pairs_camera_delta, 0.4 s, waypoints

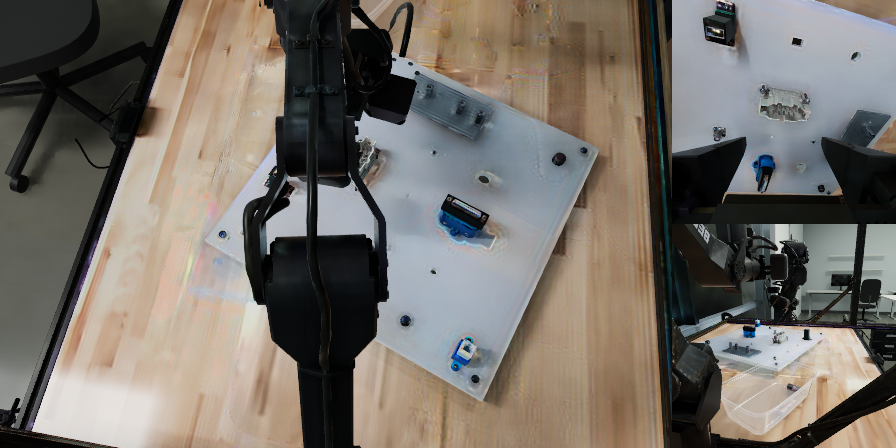R 30 -101 690, 30 39 87, 29 -91 30, 76. Camera 708, 1 -40 -92

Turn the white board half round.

position x=+1 y=+5 z=+28 rotation rx=-2.2 ry=-5.5 rz=+17.2 grip=+3
